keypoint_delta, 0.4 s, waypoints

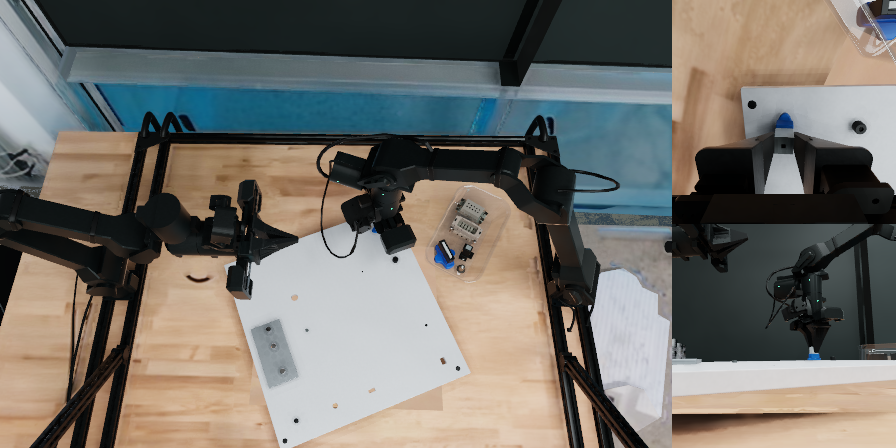R 90 953 440, 0 100 0, 34 0 -94, 17. Camera 1014, -1 91 42, 100 1 0

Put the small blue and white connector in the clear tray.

R499450500504500486495500512
